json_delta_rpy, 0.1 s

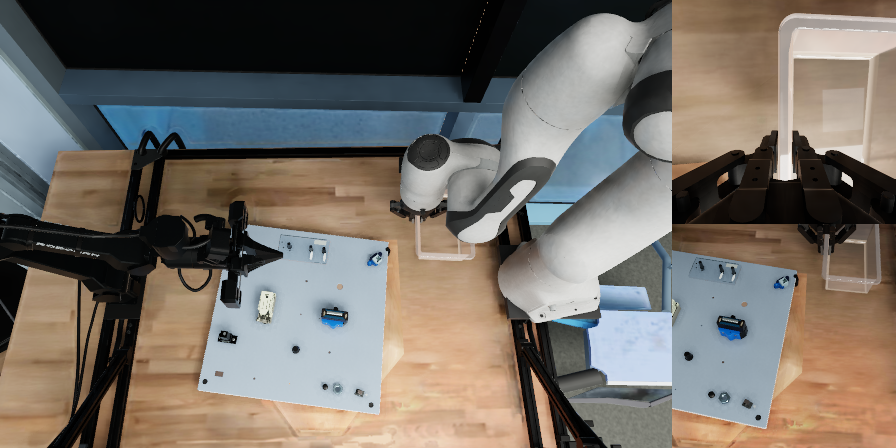R 249 -149 62, -11 -8 -99, -99 4 11, 12. Camera 450 305 1070, -1 -40 -92, -100 0 1

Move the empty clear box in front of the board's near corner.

{"arm": {"grip": 0.04}}
